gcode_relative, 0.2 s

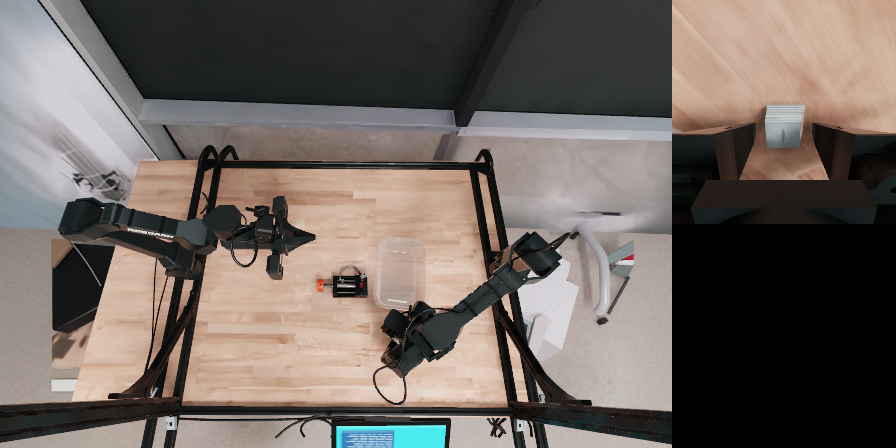R 307 187 18, 21 -14 -97, 58 82 0, 48. Camera 485 321 1042, 0 -42 -91, -100 -1 1

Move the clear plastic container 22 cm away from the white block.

G91 G1 X0.0 Y0.0 Z0.0 A0.0 B0.0 C-0.2 S47.9
